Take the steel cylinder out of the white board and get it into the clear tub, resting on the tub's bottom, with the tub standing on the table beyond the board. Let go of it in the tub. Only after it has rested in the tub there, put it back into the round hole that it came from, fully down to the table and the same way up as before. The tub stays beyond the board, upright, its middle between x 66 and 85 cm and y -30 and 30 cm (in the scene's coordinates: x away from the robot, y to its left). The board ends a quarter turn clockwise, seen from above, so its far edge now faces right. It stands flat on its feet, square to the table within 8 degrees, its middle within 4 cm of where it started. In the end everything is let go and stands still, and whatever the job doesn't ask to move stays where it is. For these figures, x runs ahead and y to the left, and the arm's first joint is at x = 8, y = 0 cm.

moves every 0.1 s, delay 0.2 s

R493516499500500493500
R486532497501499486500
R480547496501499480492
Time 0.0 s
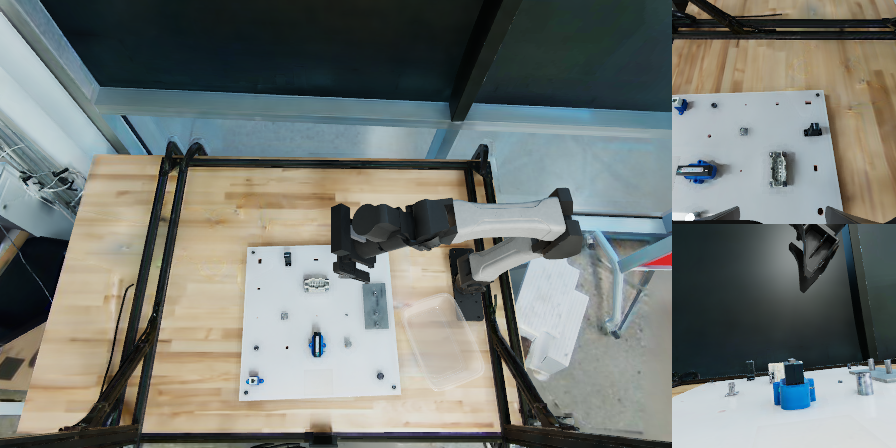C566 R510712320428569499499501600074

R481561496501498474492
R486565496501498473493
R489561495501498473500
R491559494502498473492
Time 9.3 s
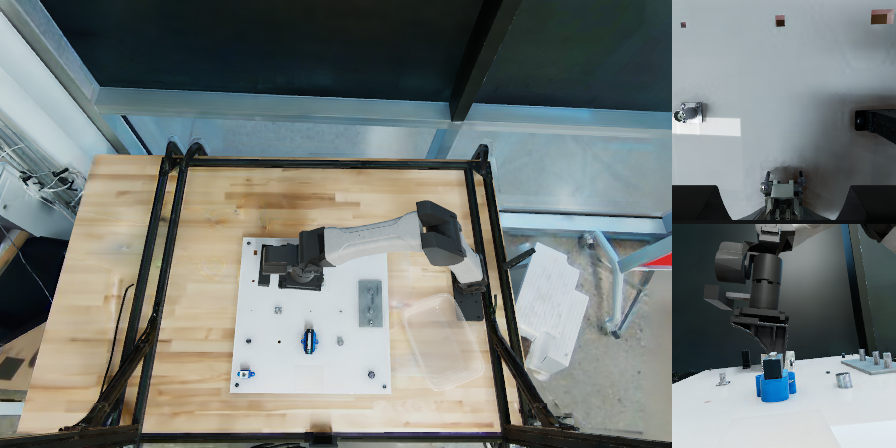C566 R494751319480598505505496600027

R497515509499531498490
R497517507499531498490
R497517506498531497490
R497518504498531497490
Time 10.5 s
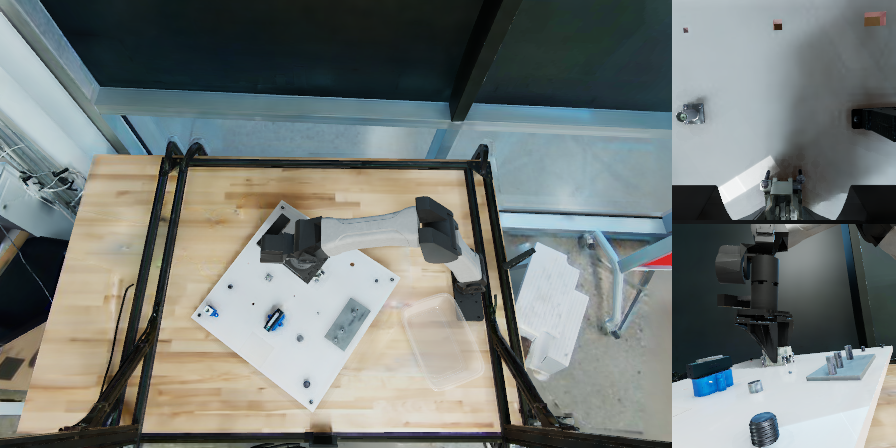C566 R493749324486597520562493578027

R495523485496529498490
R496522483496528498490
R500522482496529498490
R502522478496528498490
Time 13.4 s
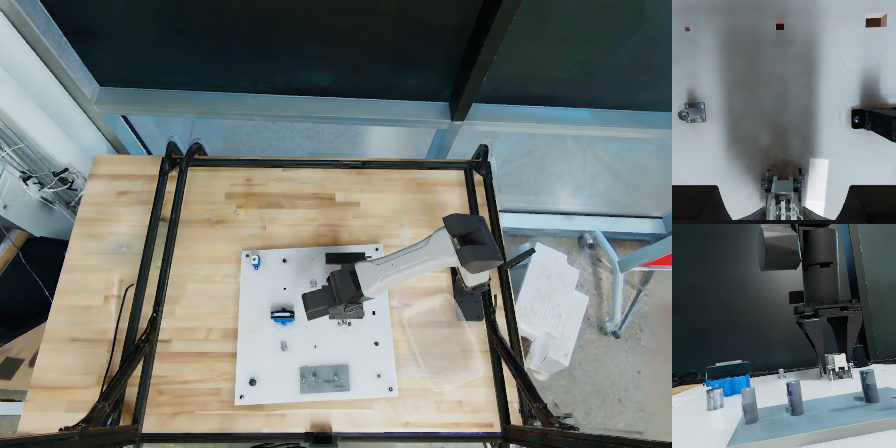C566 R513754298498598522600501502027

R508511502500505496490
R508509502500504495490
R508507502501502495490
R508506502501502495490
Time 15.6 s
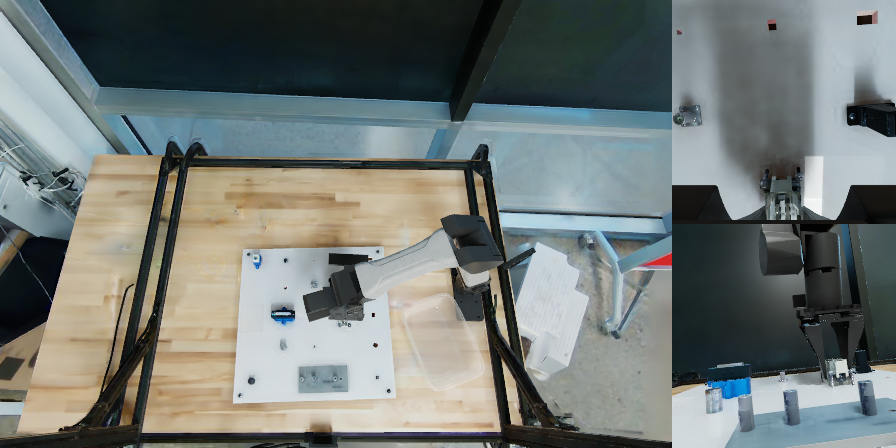C566 R513755298499598522600502497027

R504504502
R504504502
R504504502501499498523
R504504501501499498523
R504504501501499498522
R496499497499495503500
R500500500500500500500
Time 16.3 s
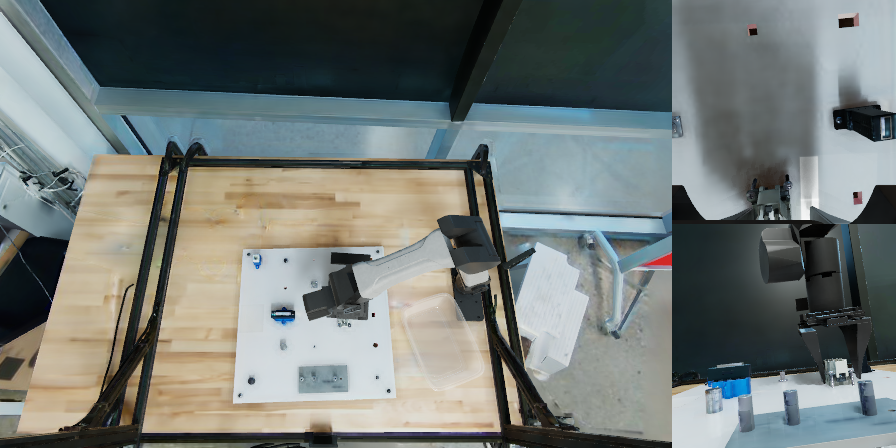C566 R516757299505597522600497492050

R500500500500500500500
hold
R500500500501497500500
R500500500501495500500
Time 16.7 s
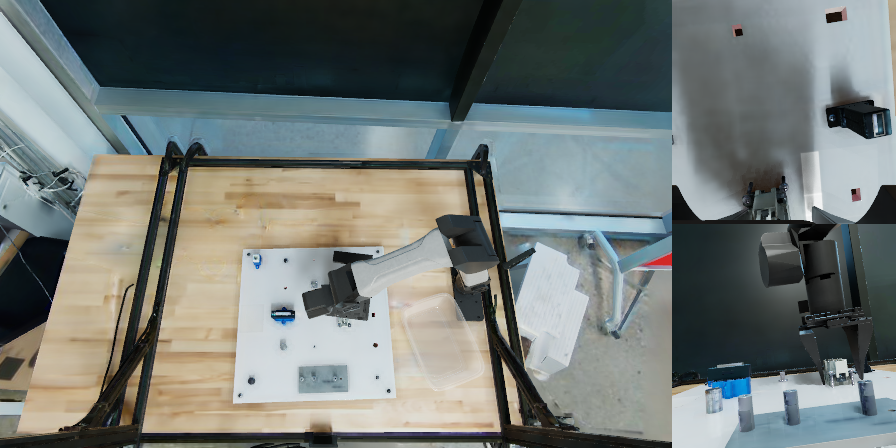C566 R516757299507598520599496486051

R500500501502495500500
R500500501502495500500
R500500501502495500500
R500500501502495500500
R500500501501496500500
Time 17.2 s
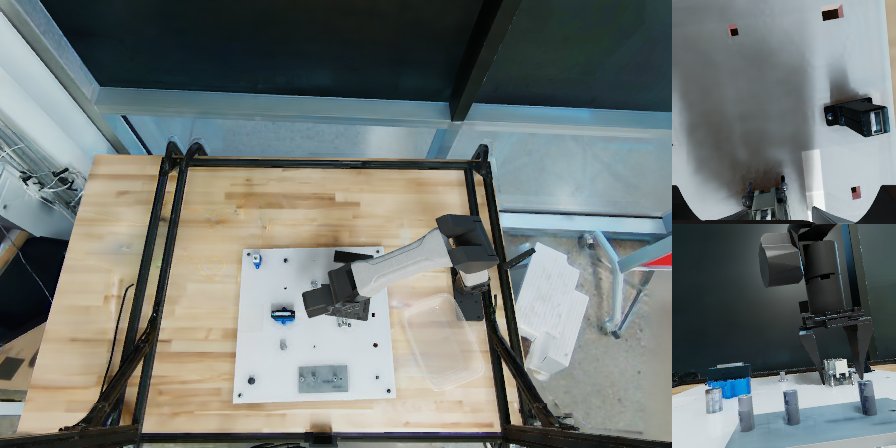C566 R516757299507598520599496485051

R500500500501497500500
hold
hold
hold
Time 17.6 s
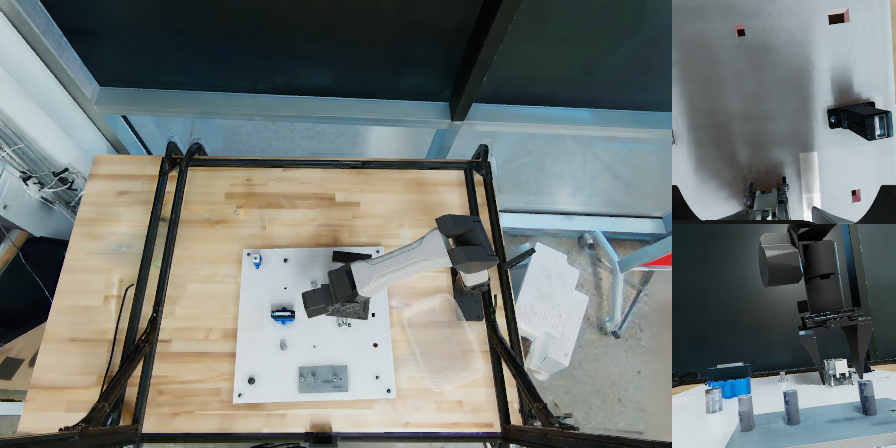C566 R516757299507598520599495488051

hold
R496484500501498503500
R492468499501495505500
R491451499501481506500
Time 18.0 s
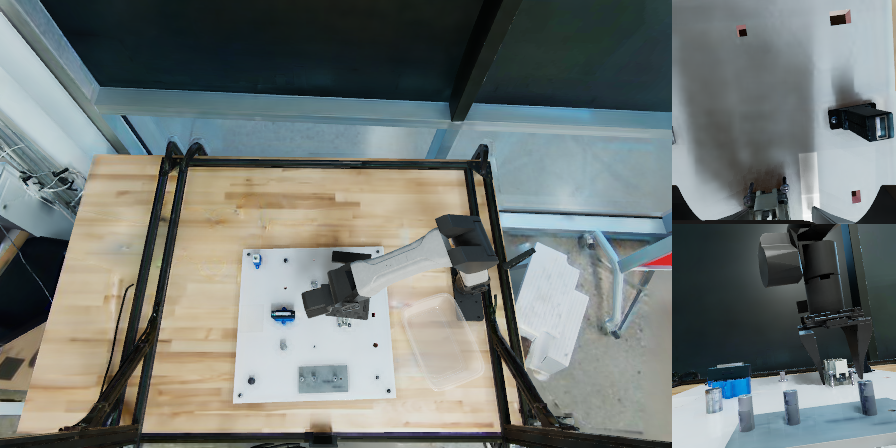C566 R516757299507598521599495489051

R490436496499468507500
R495439493497453509500
R500445489496442512500
R504455487496435515500
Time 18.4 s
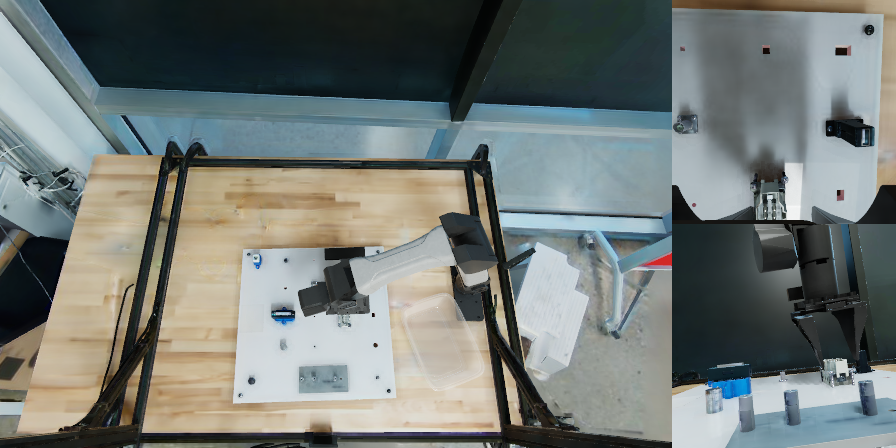C566 R516749301507596526599491507051

R503463485496431518500
R502472485496430520500
R495477483495429522500
R491478480493429524500
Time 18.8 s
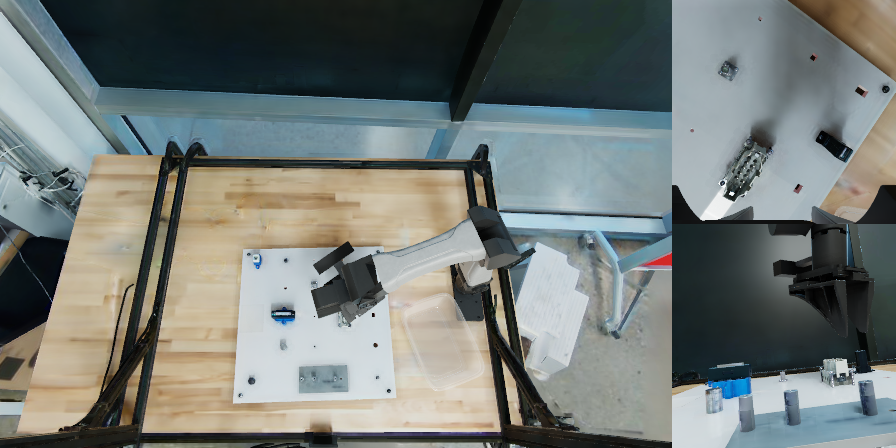C566 R525740301493597524577490563051

R489478476491428525500
R490479473489428524500
R491480471488427524500
R494482469479429520500
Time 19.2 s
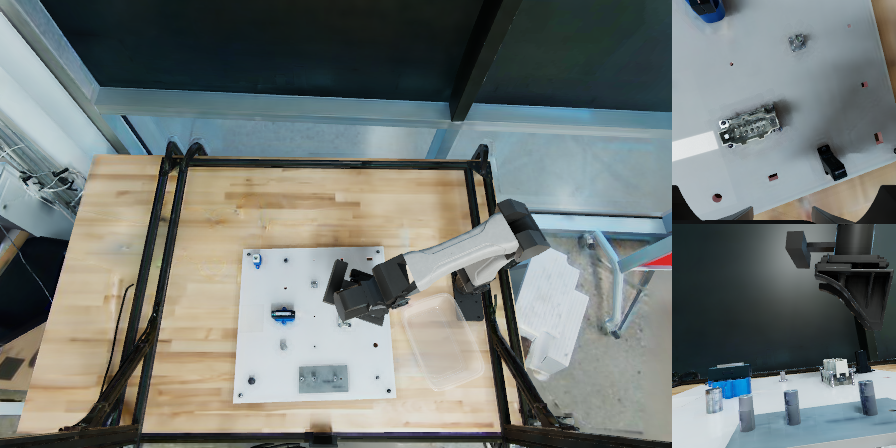C566 R532740301477597512521492598051

R497484468471430516500
R500486466464431511494
R502487468461432509494
R508489467460431508495
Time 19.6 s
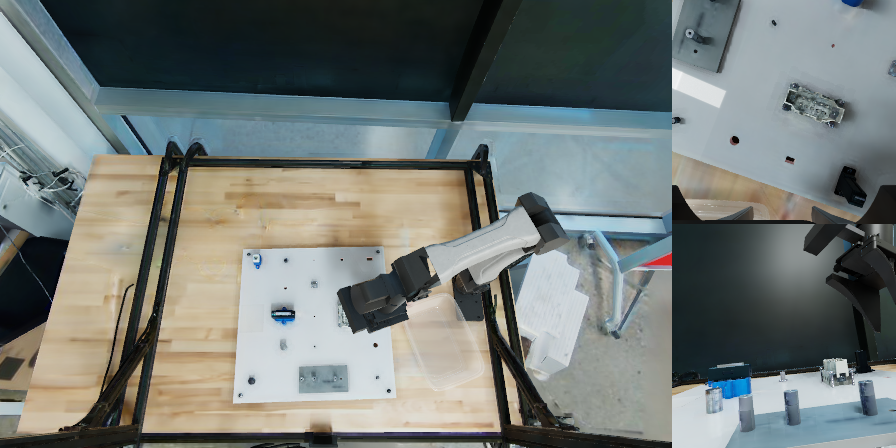C566 R538740299478596483457506590048

R515493468461430505500
R518494470461431504494
R515490472460434505500
R504486476466446509500
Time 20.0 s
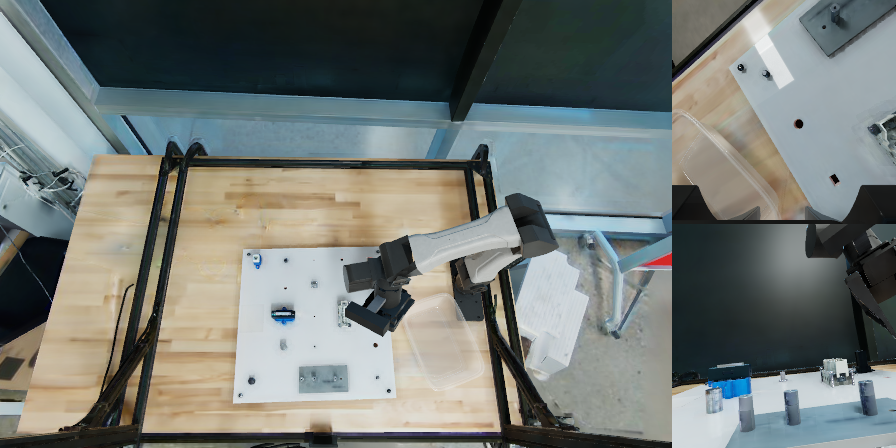C566 R545744296510585449416535542039

R496486481474457511500
R490485484481474513500
R487486485486486513500
R486489486489494512500
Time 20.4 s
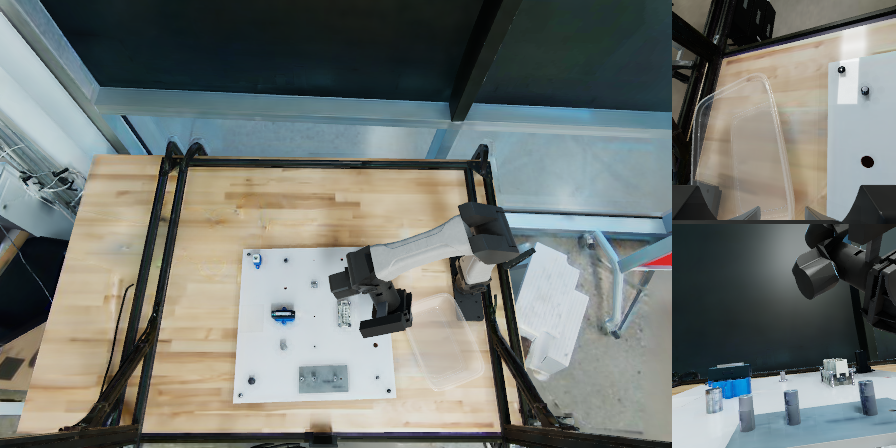C566 R550745293545569443412545485038

R484491486491498512500
R482492486492500512500
R481492486493501512500
R482493487493501511500
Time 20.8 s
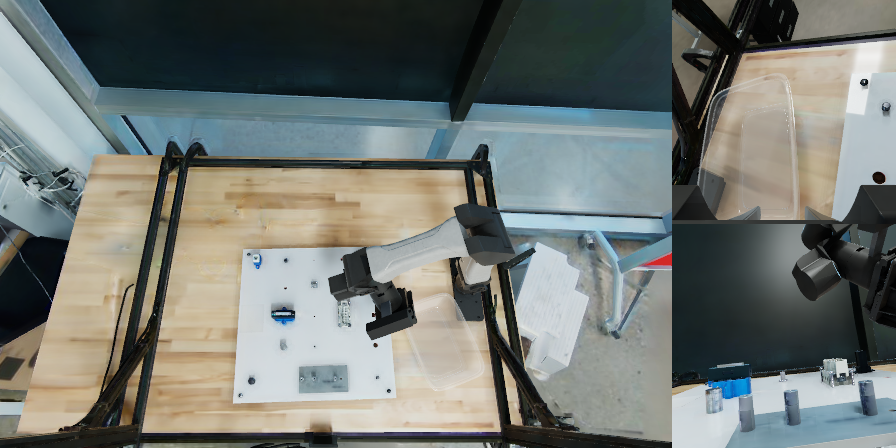C566 R551743293550566444414543474038

R485495490495501510500
R488497494496501508500
R491498497498501506500
R494499499499501504500
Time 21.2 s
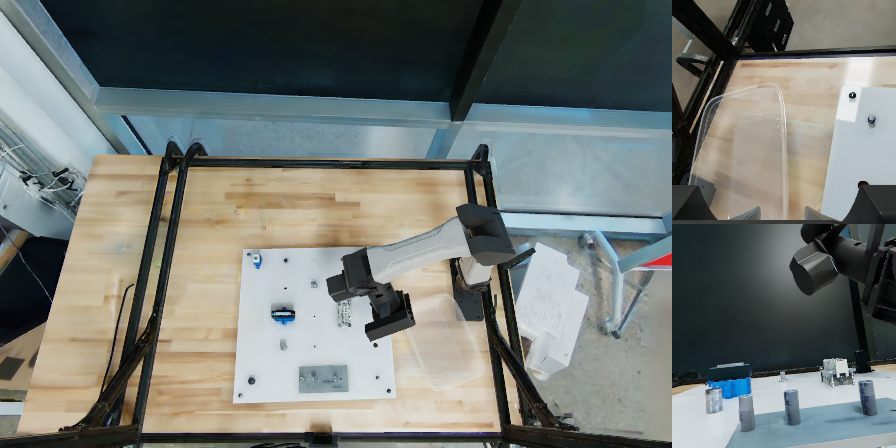C566 R548742290547566441412538472038

R497500500
hold
hold
R501500501
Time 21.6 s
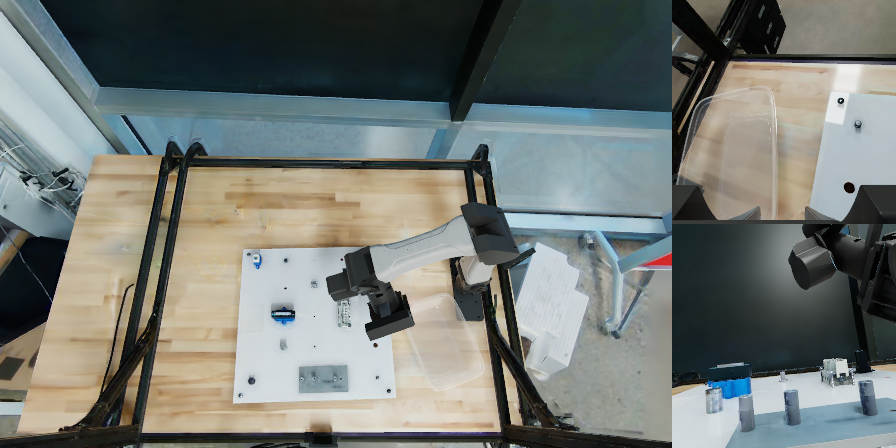C566 R546742290543567440410533472038

R502500501
R501500501
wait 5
R506509501501500497500
R511519500502500494500
R511519500502500494500
R514524500502499493495
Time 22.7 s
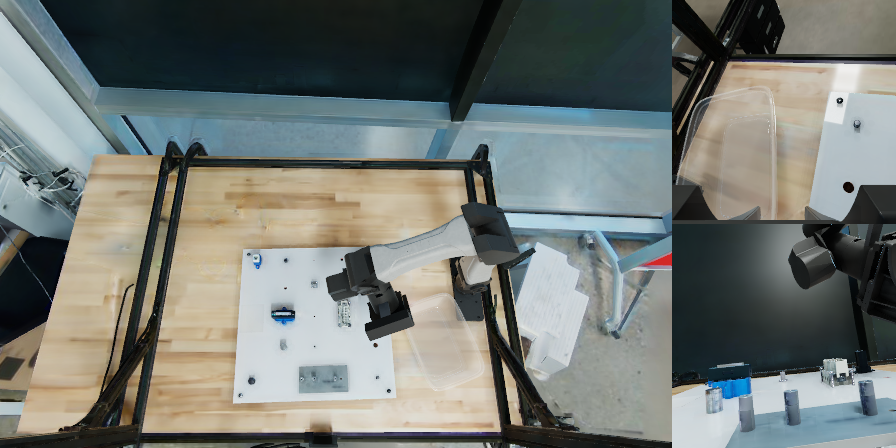C566 R546742290543567439410533473038

R514525499502499493495
R515527499503499492500
R512523499503499492500
R510522499502500493500
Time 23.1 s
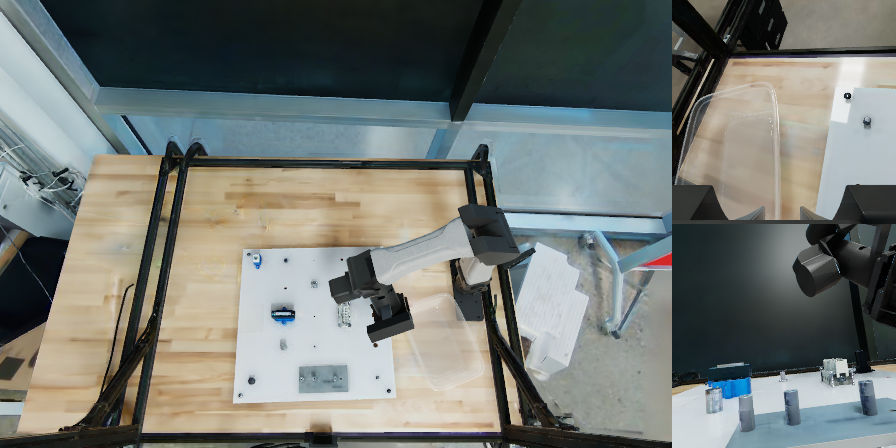C566 R549746289545567440411536473031

R510521500502500493500
R512521501502500493500
R512520500502499493500
R512519500502499493500
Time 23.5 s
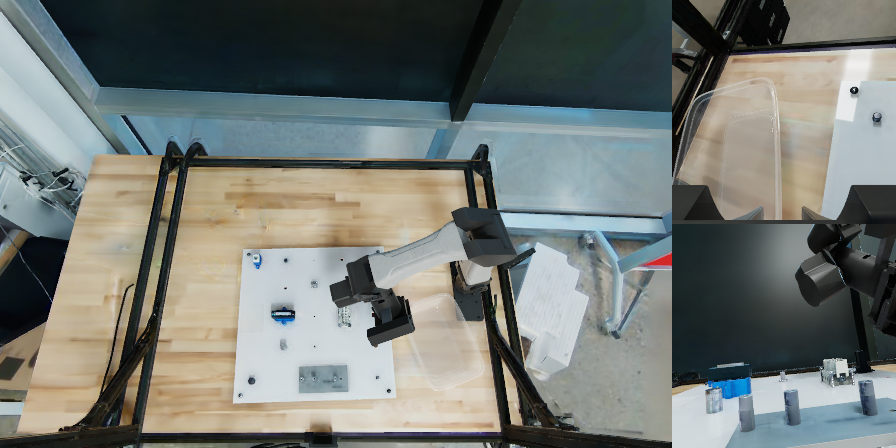C566 R550749289546566441412539474033

R512519500502499493500
R512518500502499493500
R511516500501500493500
R510513500501500494500
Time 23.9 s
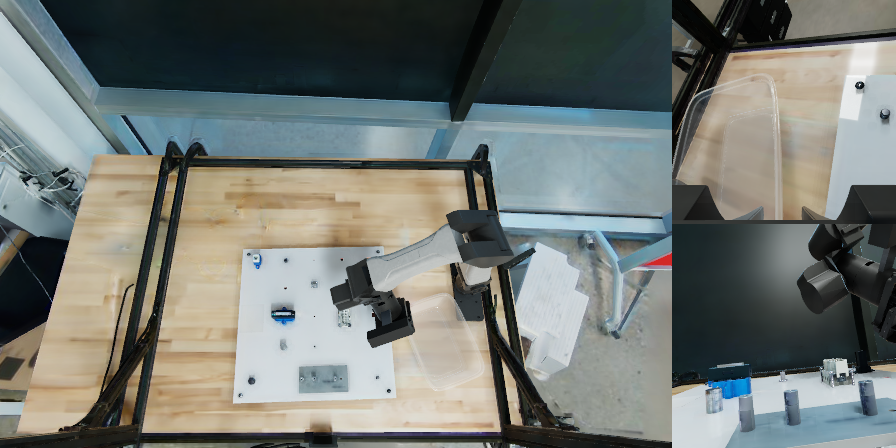C566 R551752289548565442413541474033

R509512501501500495500
R509511501501500495500
R509510501501499495500
R509510501501499495500
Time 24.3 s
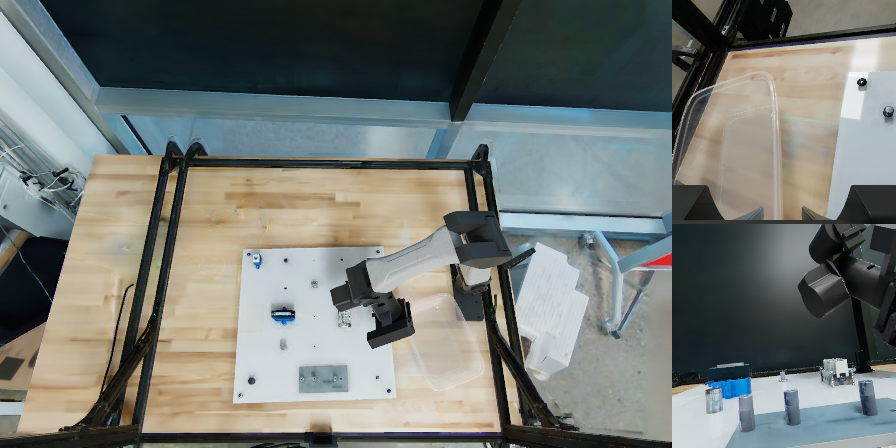C566 R552753289549565442413541474033

R508508500501499495500
R505505500
R501502499
hold
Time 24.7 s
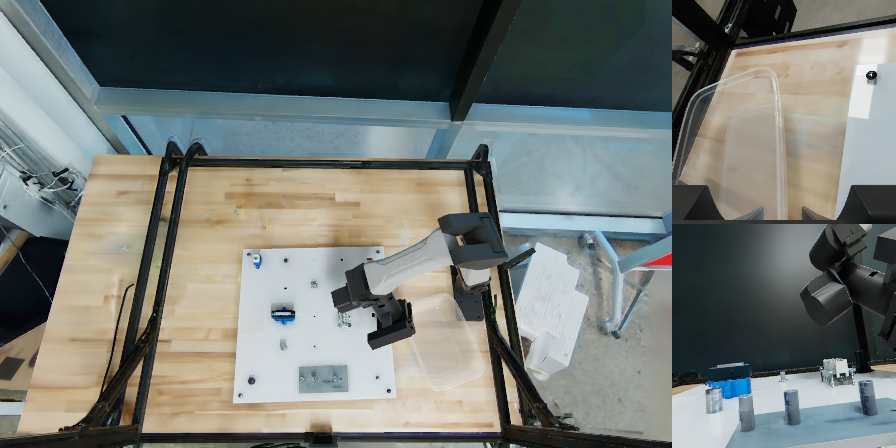C566 R554755289552564443415546474033

hold
R500500500500500500467
R500500500500500500467
R500500500500500500480
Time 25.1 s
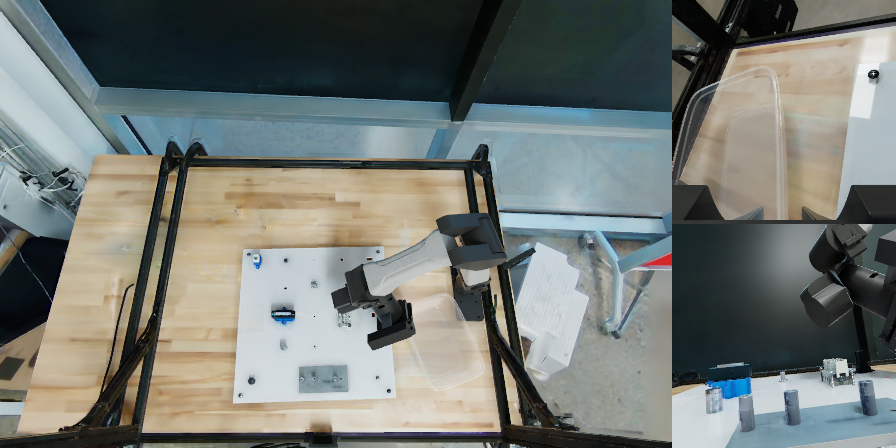C566 R554755289552564443415546474026

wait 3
R493483499500505500496
R487465499500510500496
R480457498499518500496
R477453497499524500496
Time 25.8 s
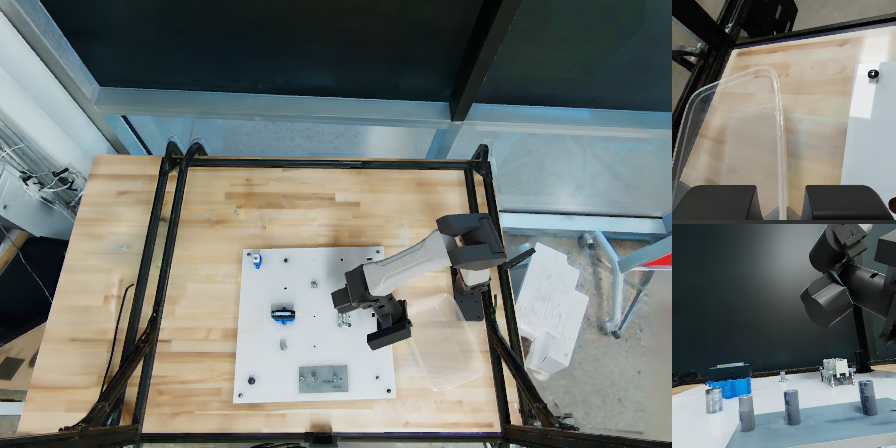C566 R553755289552564443415546475005

R477455499499528499496
R478458499500529498496
R475462499500529498496
R472464499500530500496
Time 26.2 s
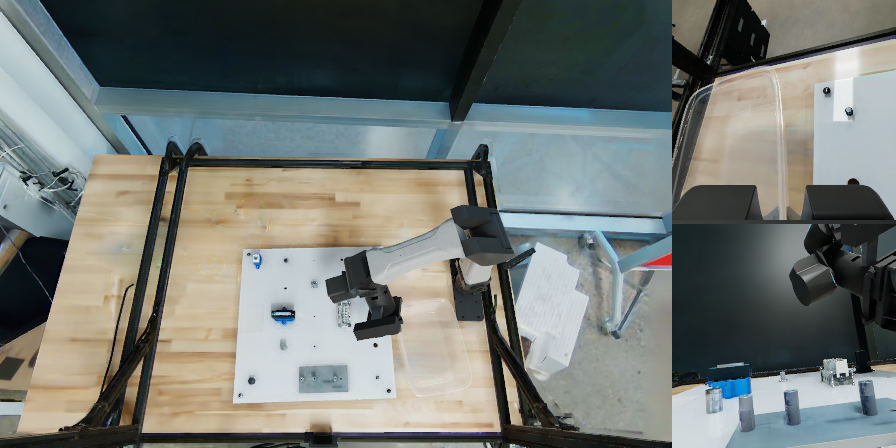C566 R546746288539564433411545492005

R463467501499531502496
R456468504499531503496
R449471508499531504496
R445473511499530505496
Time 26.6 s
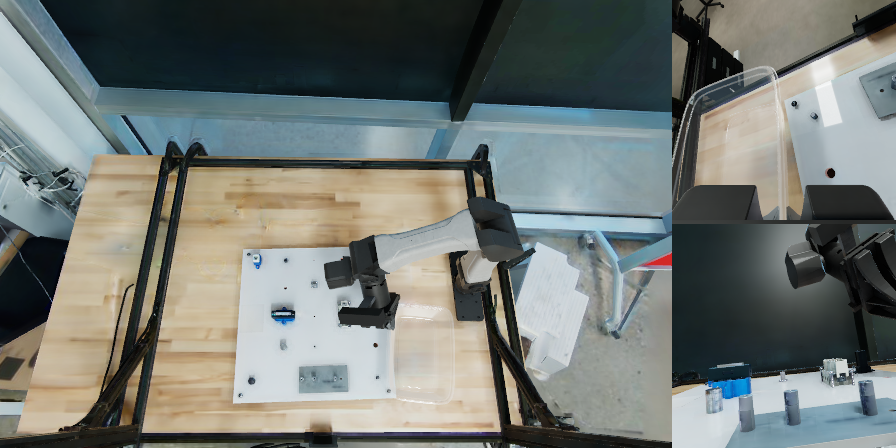C566 R540739288522564426414549517005

R459478509499522504496
R459481511499520504496
R457483514499519503496
R451485518499520503496
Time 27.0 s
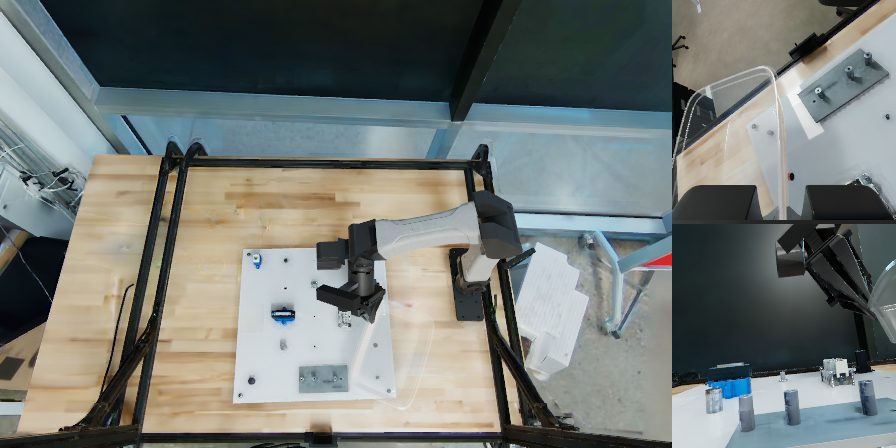C566 R528736291502565424421548538005

R446488521499521503496
R447490522500520502496
R447490522500520502496
R460490517500515503496
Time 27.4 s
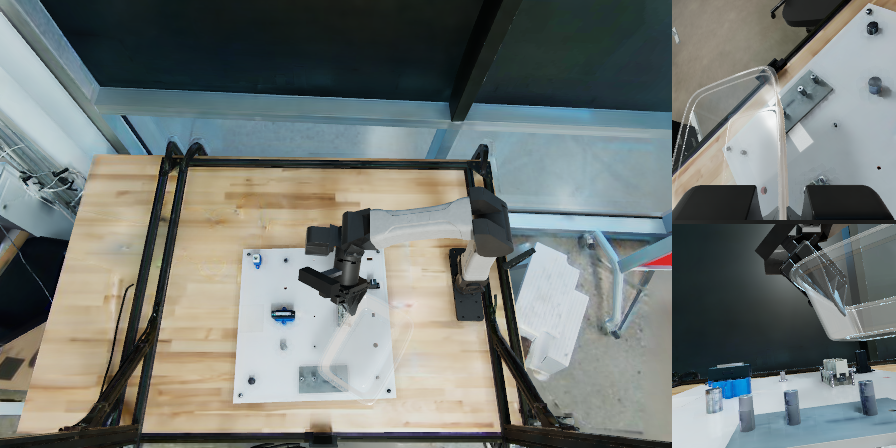C566 R516734296488564424429548551005

R460491519501516503496
R458491521502517502496
R449491525502520502496
R458492523503516502496
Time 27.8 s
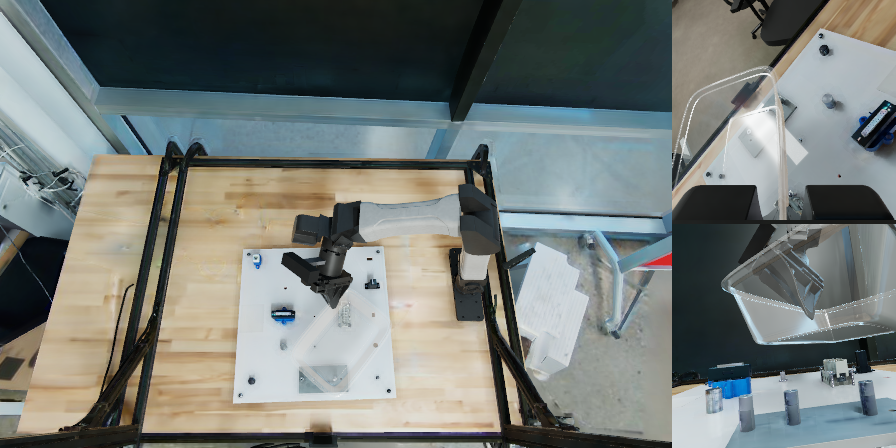C566 R505733299478563425436549560005

R459493524503517502496
R458492525503518501496
R450492527503520502496
R459492525503517502496
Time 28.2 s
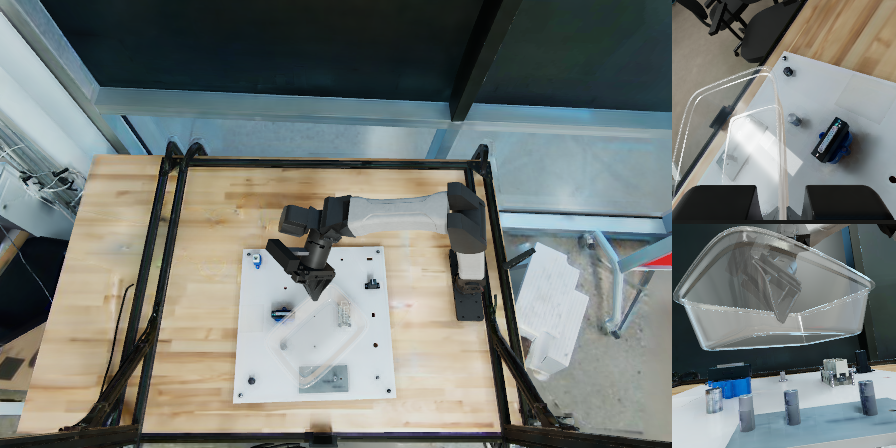C566 R494733303468563429445549568005

R459492526503517502496
R458491526502519502496
R450491529502521502496
R460492526502517502496
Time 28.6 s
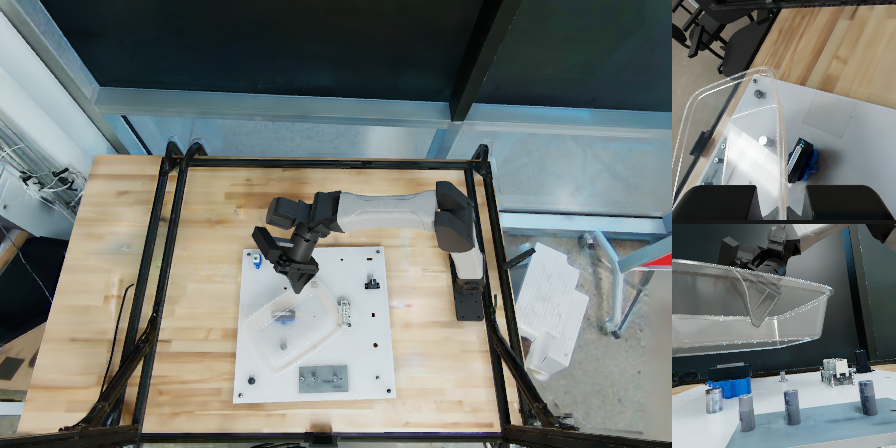C566 R484733308459564435455548575005

R459492527503518502496
R458491528503519501496
R451490530503521502496
R461491527502517502496
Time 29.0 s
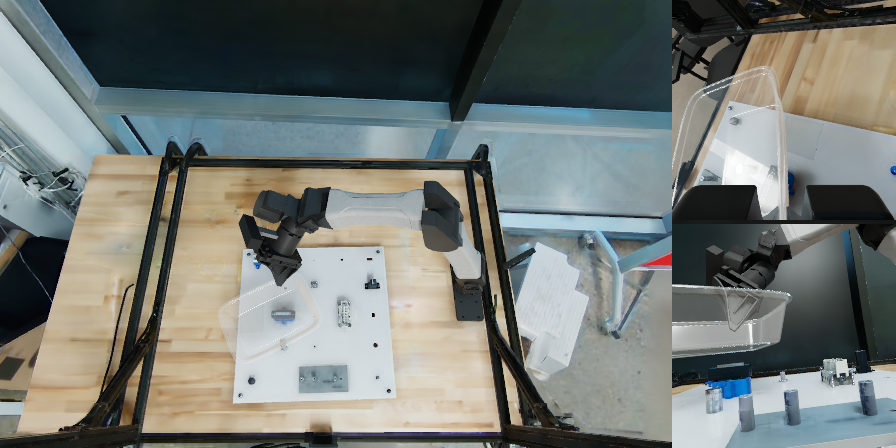C566 R473733312451564441466548581005

R462494528502521502496
R460496529502525501496
R452501528502525502496
R447505526502524502496
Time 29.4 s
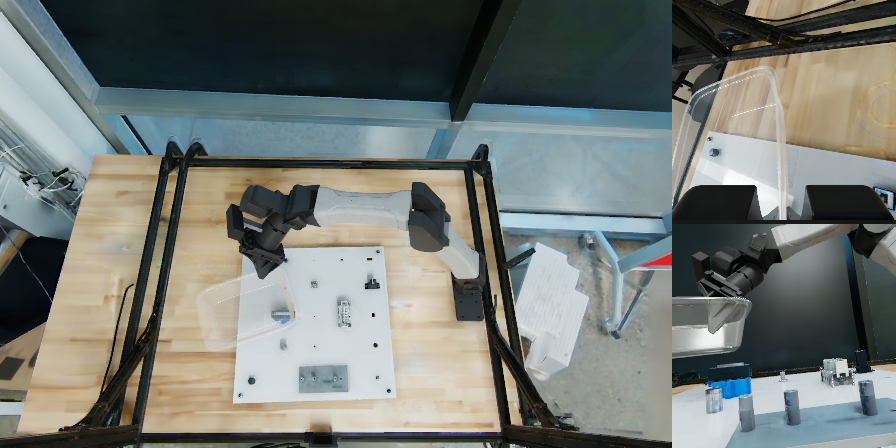C566 R462733317443565450479548585005

R447509523502521502496
R461506520502517502496
R465509517502517502496
R466512513502519502496
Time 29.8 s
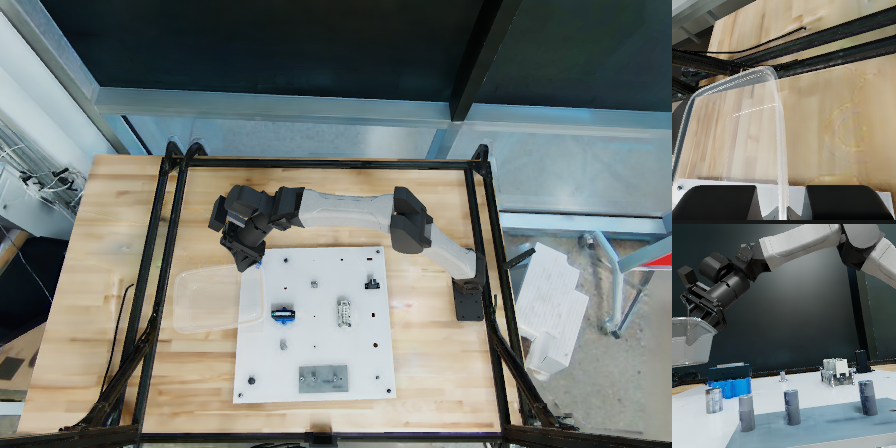C566 R449737322435565462495547588005

R460513511502520503496
R467509508502516503496
R476511506502511503496
R483509508502508503496
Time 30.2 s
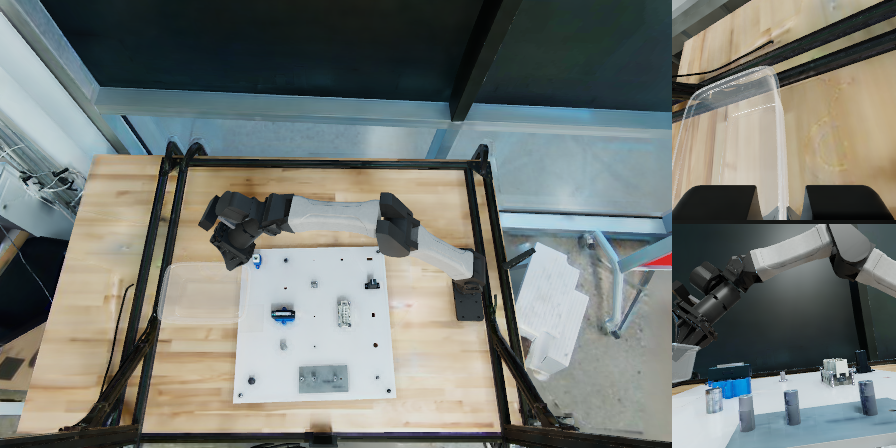C566 R440744324431567471508546588005

R484507509502506505496
R486509509502505504496
R488512508502505503496
R492515508502504501496
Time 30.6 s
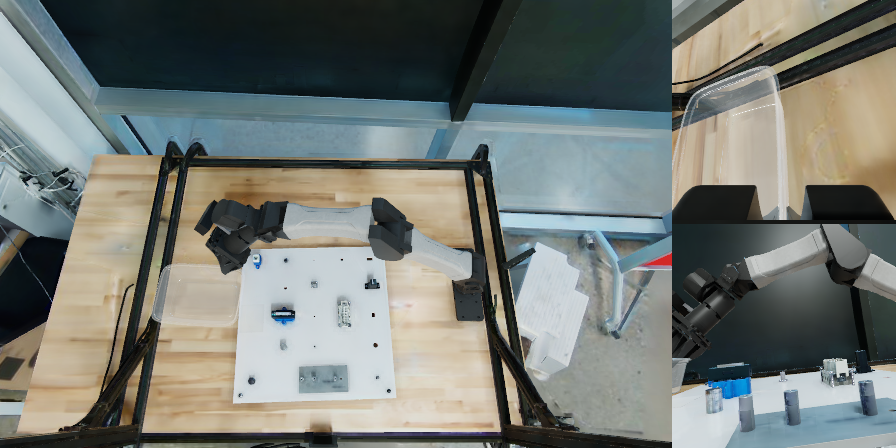C566 R437748324429566474511546588005

R494516507502504500496
R495516506501504500496
R495516506501504500496
R495515506501504500496
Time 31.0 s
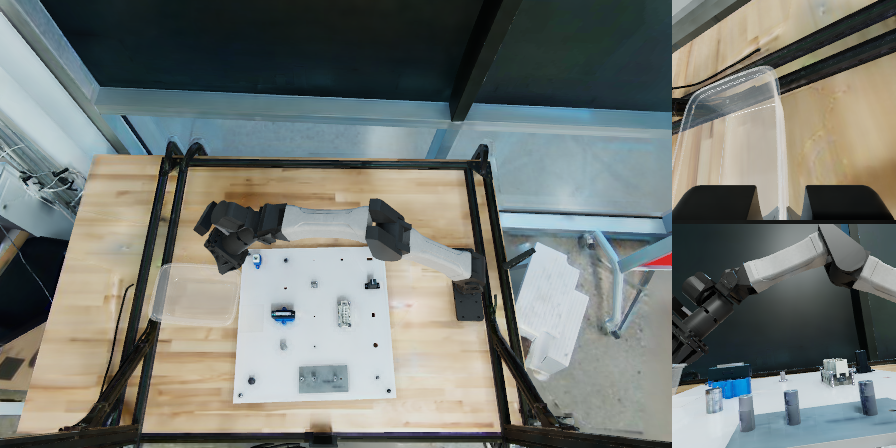C566 R435751324428565475511546588005

R495512506502503500496
R496509506502503500496
R497507506502503500496
R497505506502503500496
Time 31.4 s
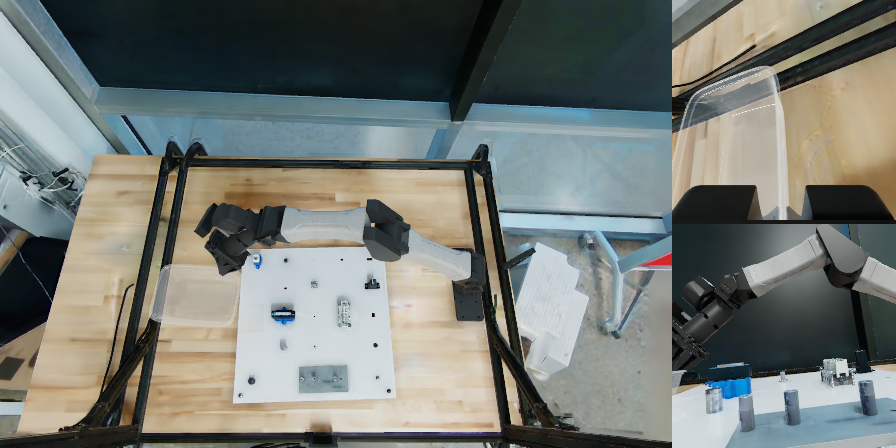C566 R434754324428565475512547588005

R497505506502503500496
R497505506502503500496
R497504505501503500496
R498503504
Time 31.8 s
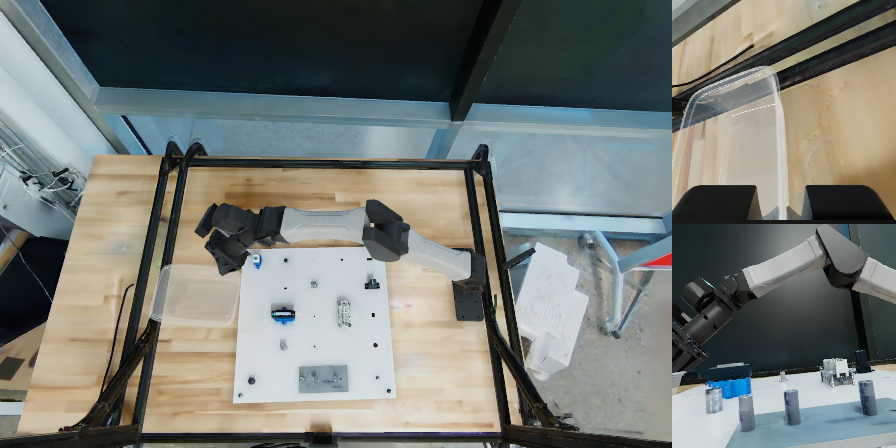C566 R434754325427565476512546588005

R499502503
R500501502
R501501501
R501501501
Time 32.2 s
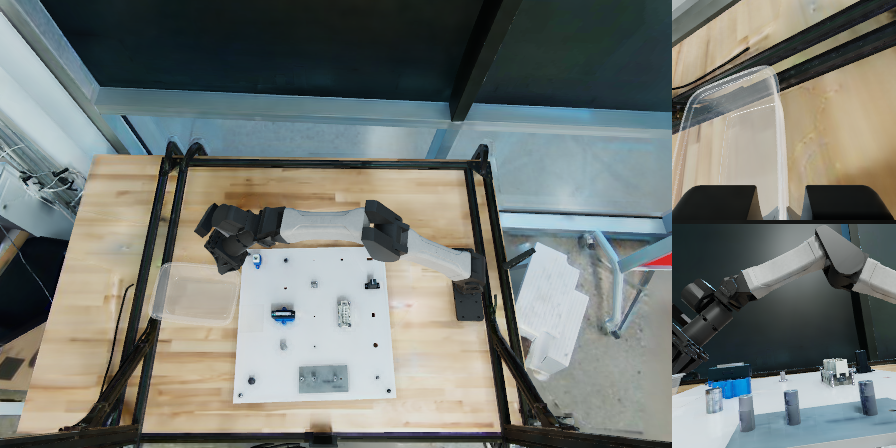C566 R433755325427564478513545588005

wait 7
R501501501500500499532
R501501500500500499532
R501501501500500499528
R501500500500500499506
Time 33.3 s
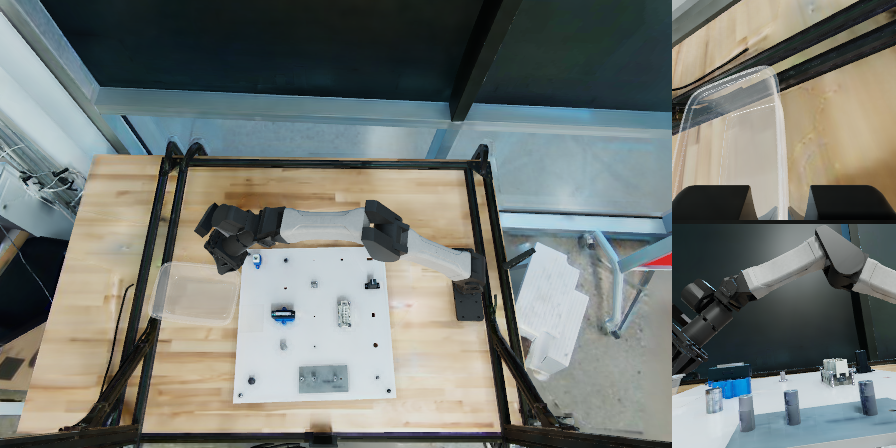C566 R433755326427565478514545588019

hold
hold
hold
R500498500
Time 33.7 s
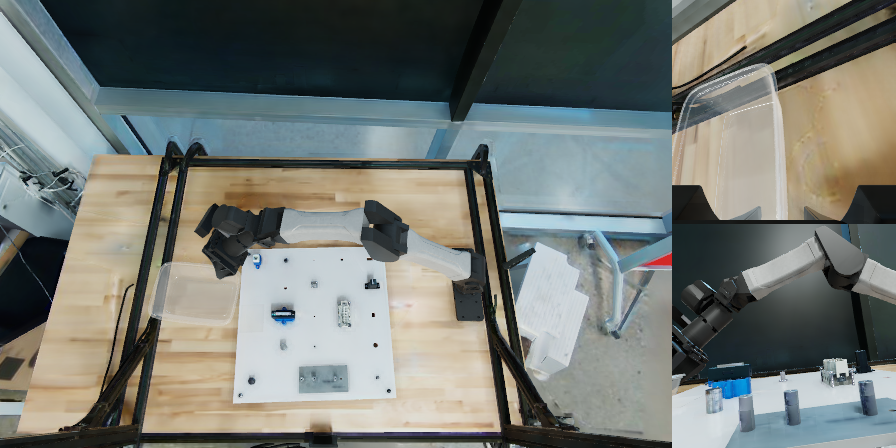C566 R434756326427565478514545588037

R506477507
R511456514
R518438515
R523420515501499503500
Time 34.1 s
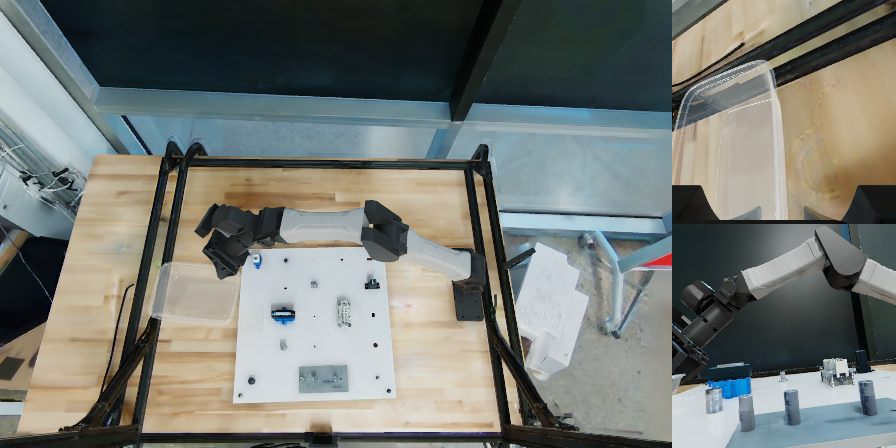C566 R435756325429567478515545588037

R532422497507493509500
R538428477513485514500
R543444457517480516500
R535459445519477519500
